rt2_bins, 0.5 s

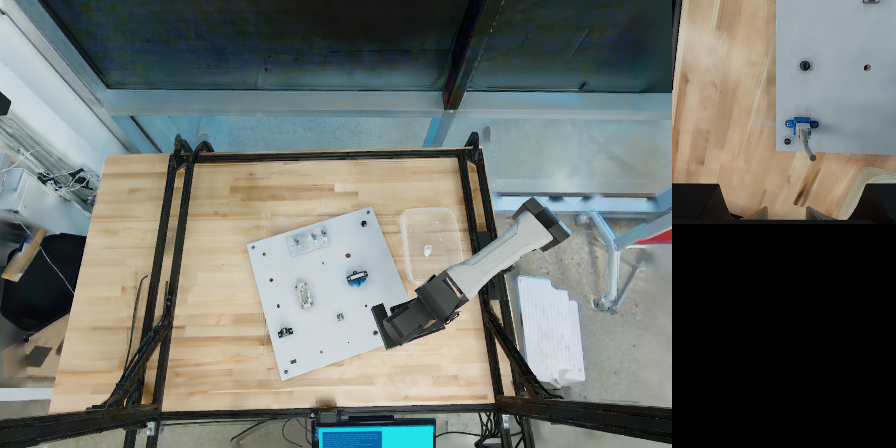R 215 163 141, 3 7 -100, 31 -95 -5, 32. Camera 435 300 1096, 0 -37 -93, -100 2 0

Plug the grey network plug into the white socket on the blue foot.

0 132 128 132 129 121 127 139
